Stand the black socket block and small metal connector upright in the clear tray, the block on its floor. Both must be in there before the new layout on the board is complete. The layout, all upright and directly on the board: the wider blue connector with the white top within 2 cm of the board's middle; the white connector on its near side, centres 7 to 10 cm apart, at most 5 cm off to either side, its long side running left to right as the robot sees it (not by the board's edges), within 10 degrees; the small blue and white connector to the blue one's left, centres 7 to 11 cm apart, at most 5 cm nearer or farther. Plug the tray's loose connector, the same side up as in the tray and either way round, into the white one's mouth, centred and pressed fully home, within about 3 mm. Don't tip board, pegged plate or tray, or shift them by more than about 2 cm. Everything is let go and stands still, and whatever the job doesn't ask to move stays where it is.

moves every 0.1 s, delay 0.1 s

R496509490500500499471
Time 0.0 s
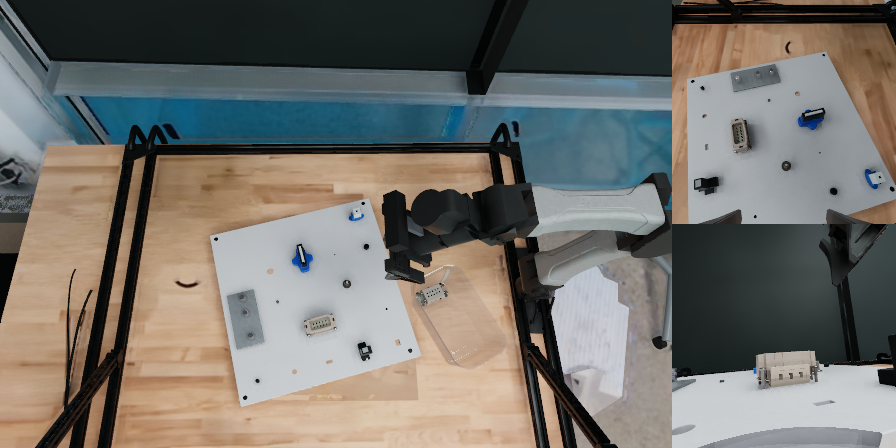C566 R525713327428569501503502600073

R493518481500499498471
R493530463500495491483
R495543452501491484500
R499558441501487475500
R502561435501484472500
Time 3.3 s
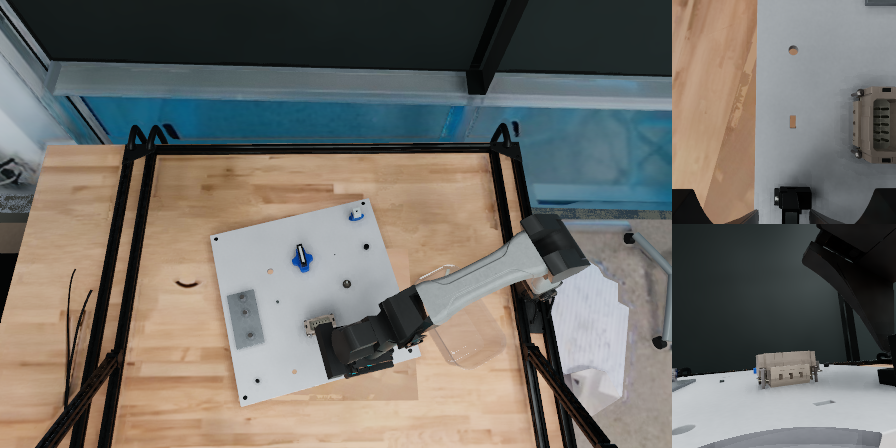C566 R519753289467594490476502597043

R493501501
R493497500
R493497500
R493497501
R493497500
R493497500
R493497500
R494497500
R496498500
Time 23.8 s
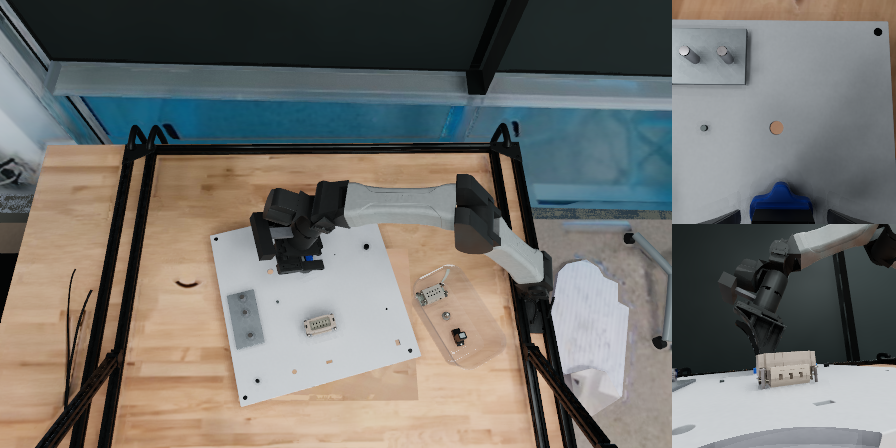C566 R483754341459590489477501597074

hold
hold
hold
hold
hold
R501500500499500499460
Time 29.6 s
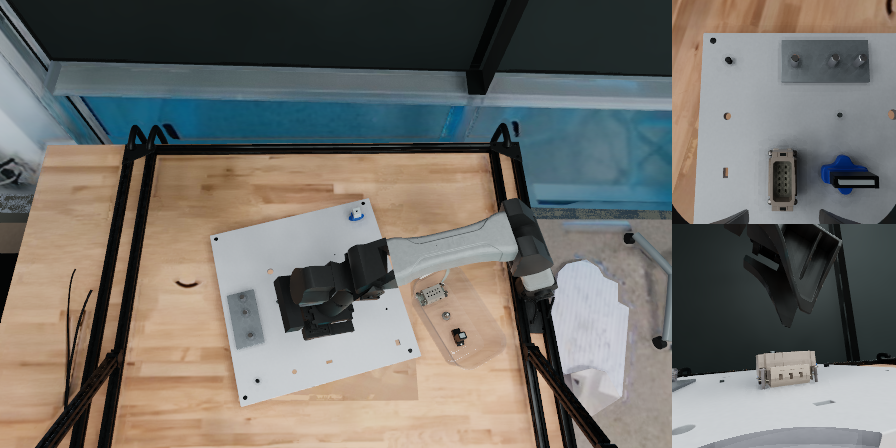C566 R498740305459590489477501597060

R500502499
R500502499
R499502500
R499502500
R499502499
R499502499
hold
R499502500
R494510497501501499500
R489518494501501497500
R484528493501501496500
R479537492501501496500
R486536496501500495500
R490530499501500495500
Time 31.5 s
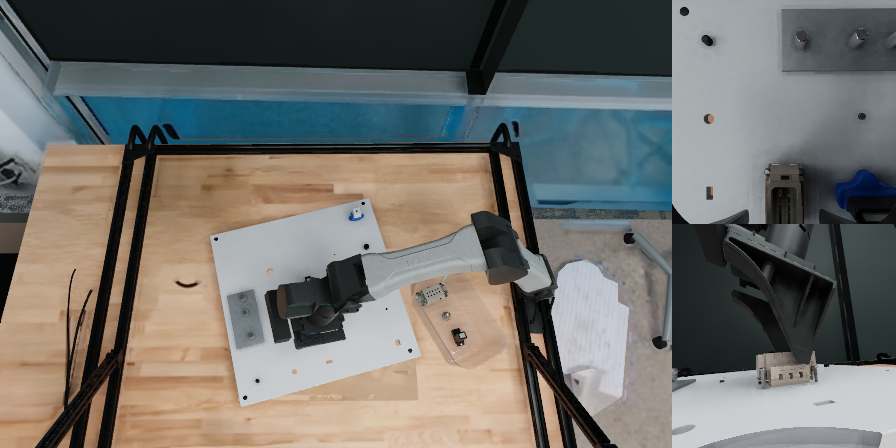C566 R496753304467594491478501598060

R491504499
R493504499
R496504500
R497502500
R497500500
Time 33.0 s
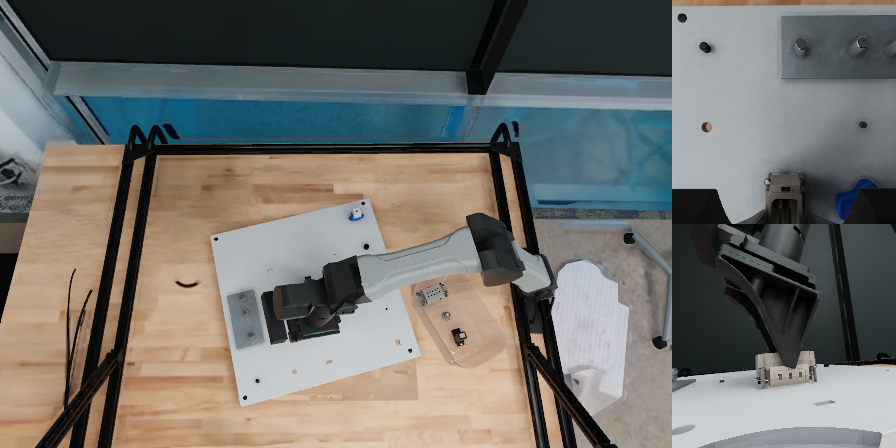C566 R494754304467594491478501598030

R503475501499500505490
R503450501497497510490
R503425500496494514490
R510422508497479512490
R518431516499464508490
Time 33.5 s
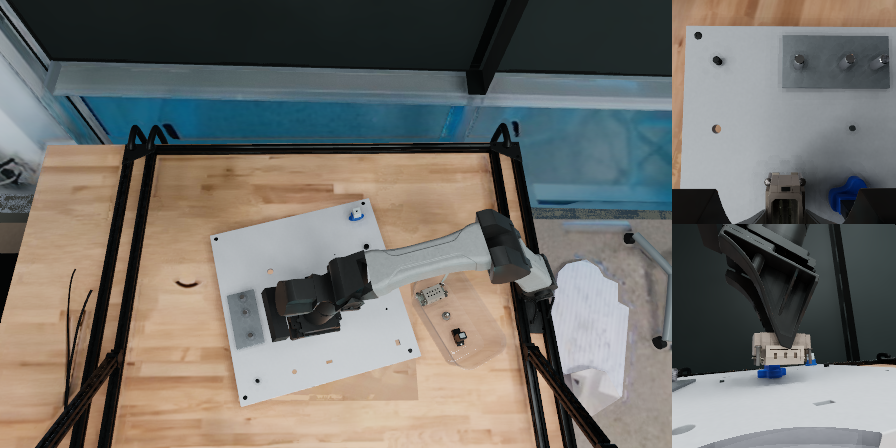C566 R493746304461591489475500597030

R529465523502453500490
R540496527505447493490
R544513524506443491490
R544517519505441492490
R540515516504440495490
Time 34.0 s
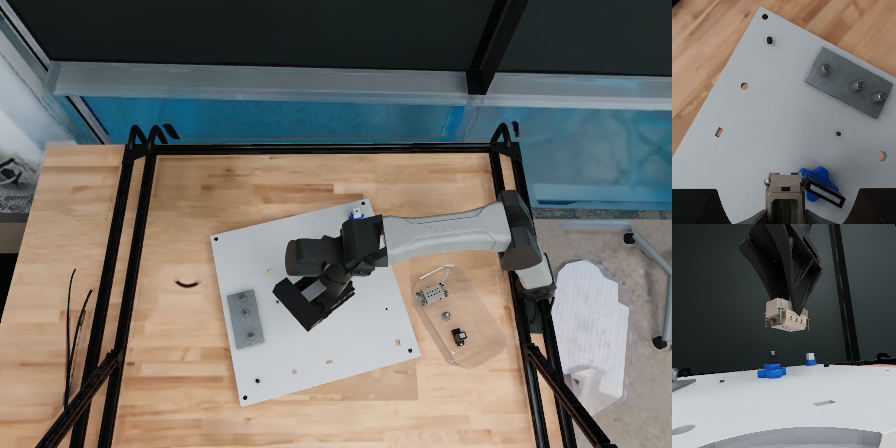C566 R499738313469591474430496571030

R536512516503440498490
R526517516503445502490
R518522515502451505490
R512523509500466502490
R507521503498479499490
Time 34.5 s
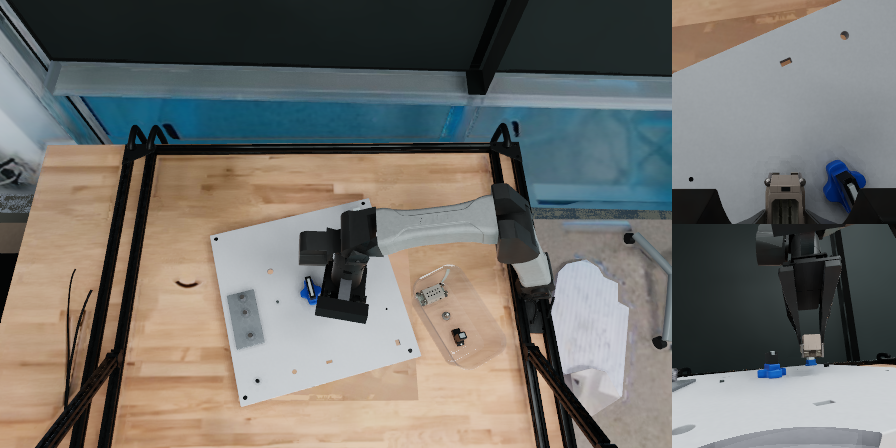C566 R510749321491594467401496516030

R503512498498489498490
R506513497499494494490
R507510498499497494490
R506504498498498496490
R506499498498498497490
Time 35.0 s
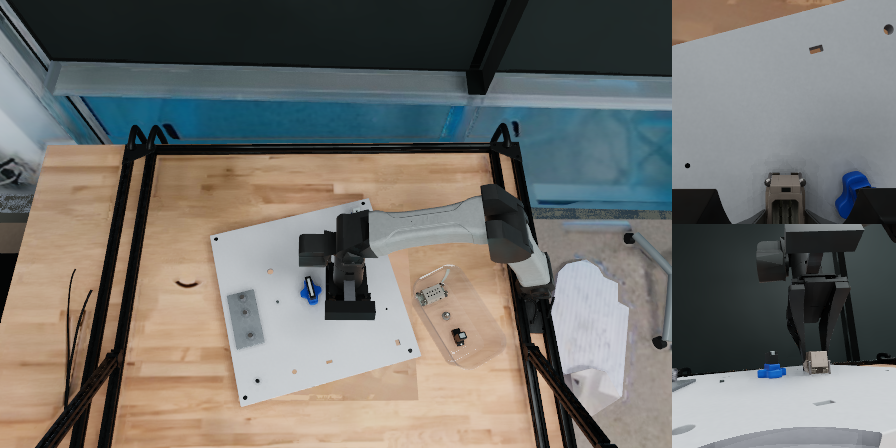C566 R511754322497594467400498504030

R506499497498498497490
R506499497498498497490
R506499497498498497490
R506499498498499497490
R505499498
R503499498
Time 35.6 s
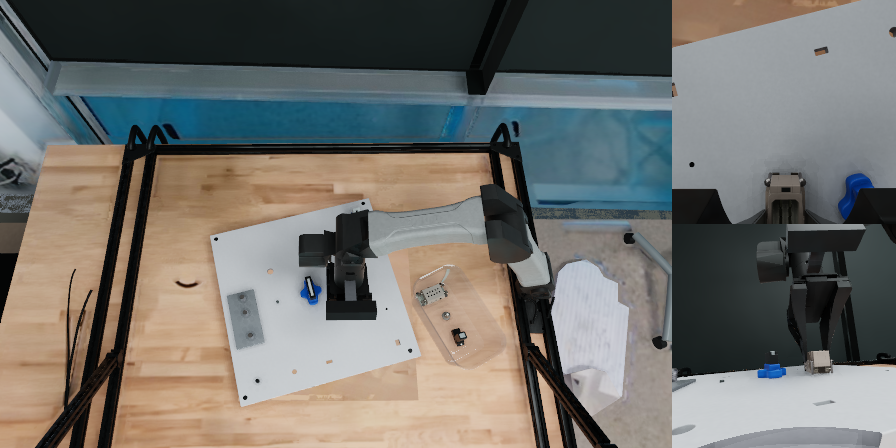C566 R512754322499594466400499502030

hold
hold
hold
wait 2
R499499501501500500528
R499498501501500500528
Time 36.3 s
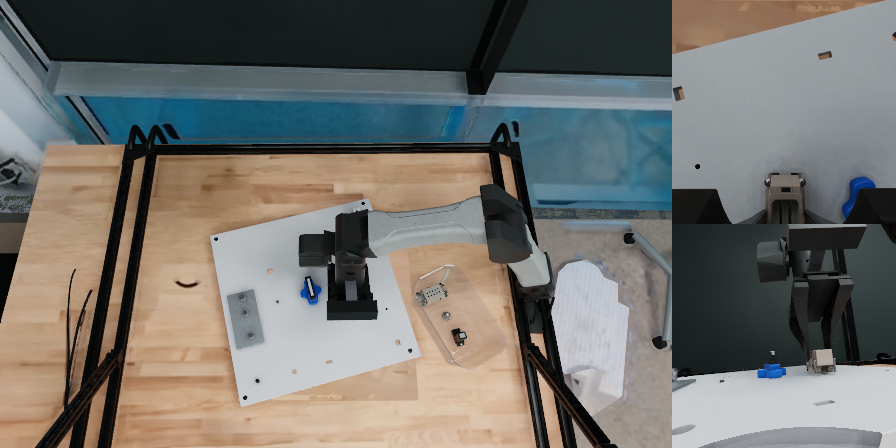C566 R512754321500594465400501502030

R501486501500500504527
R504475501500500507507
R507455516500511509500
R509435531499521511500
R510447551499537510500
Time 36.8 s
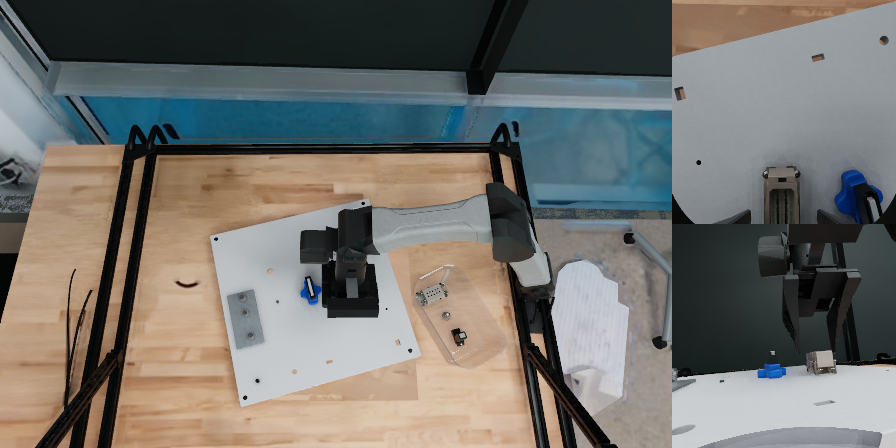C566 R512748323495594465400496505057

R510469563499549507500
R511490560498555504488
R509503555497558503488
R506503553497559505500
R503497556499561508505
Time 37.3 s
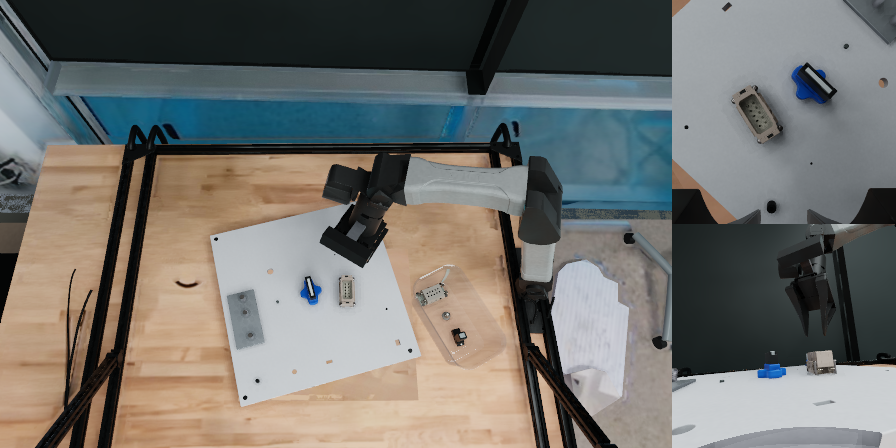C566 R516741345474592472420495560043

R501491559501557510500
R501490561502553510500
R501493546501538507500
R502496532500526504500
R501497515501515503500
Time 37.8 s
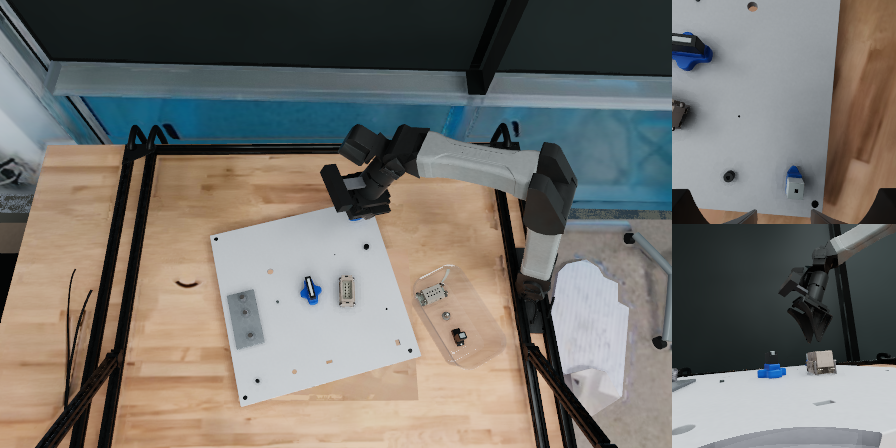C566 R518742366459591491470496595046

R499497507502509503500
R497496504503505503500
R497497504504504503500
R497497504504504503500
R497497504504504503500
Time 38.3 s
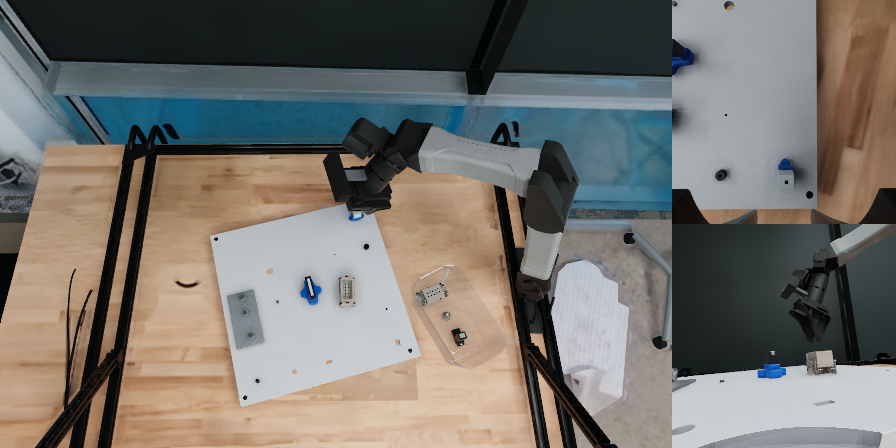C566 R518742368459591493477497597046

R498497503503503502500
R499496502502502502500
R499494501
R500495500
R500497499
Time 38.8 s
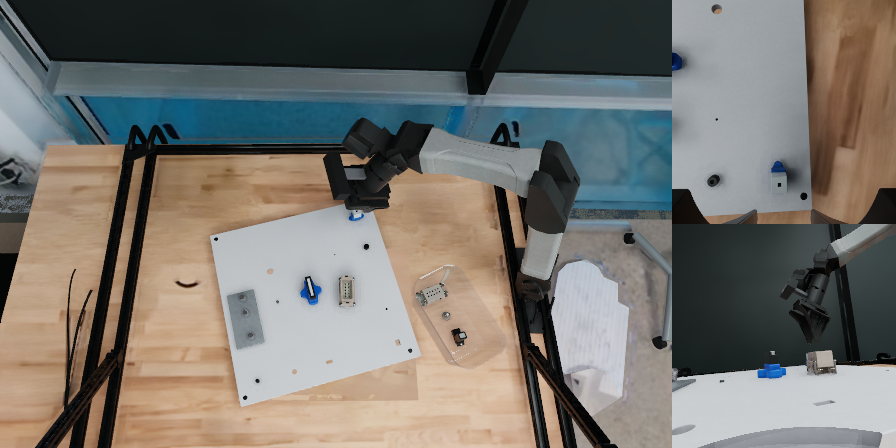C566 R517742370457590496480495598046

hold
R501501498
R501501498
R501502499
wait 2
R492508501500502499500
R484515503500505498500
R480526503499505496500
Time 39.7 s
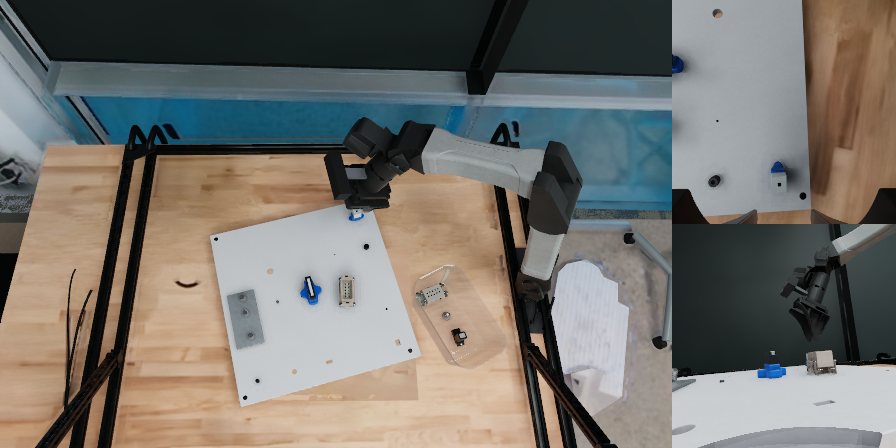C566 R517741369456590497481494598046

R478536503498504494500
R487537501496502492500
R497531498495500492500
R498518499497500495500
R497509500498500497500
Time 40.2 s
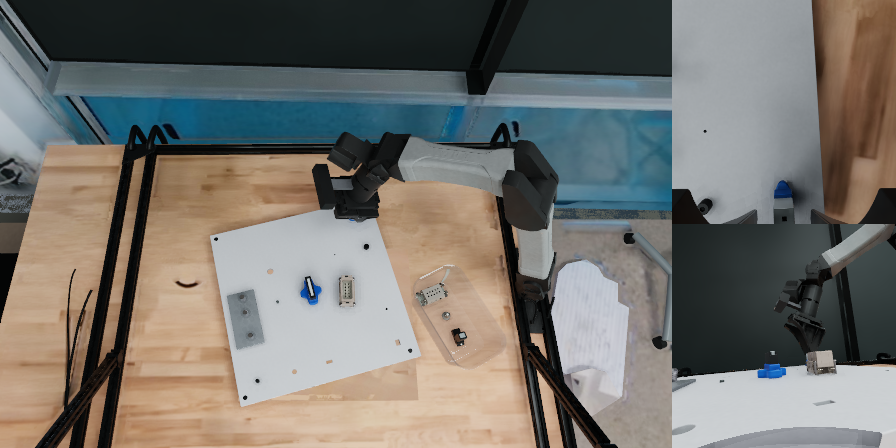C566 R514752368464593495483499599046

R497508501498500497500
R497508501498500497500
R497507501
R498507501
R500507500
R503505499
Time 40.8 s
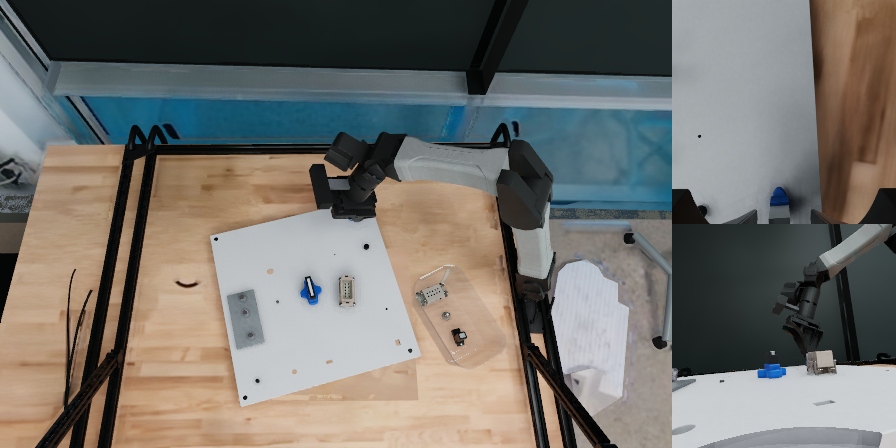C566 R513753369464593495483499599046

R503502499
R502500499
hold
hold
hold
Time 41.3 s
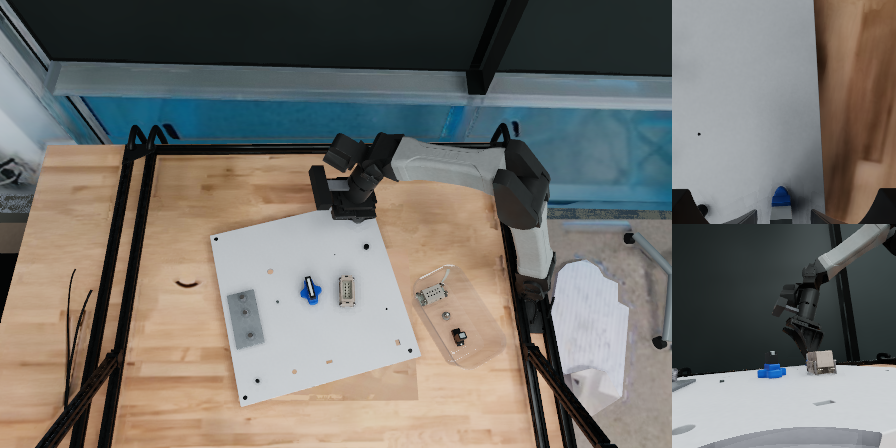C566 R514754369466594494483501599046

hold
hold
R499500500500500501460
R499500500500500501460
R499500500500500501470
R500500500500500501487
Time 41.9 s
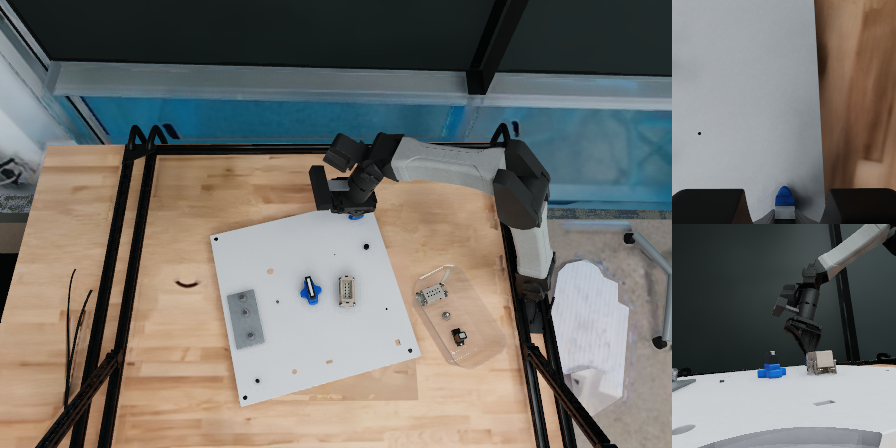C566 R514754368466594493483501599014

R499500500500500501487
R499500499500500501487
R500488496501499504490
R501476494503499506490
R496458479503500507490
R489441463504501508490
R483443443503501507490
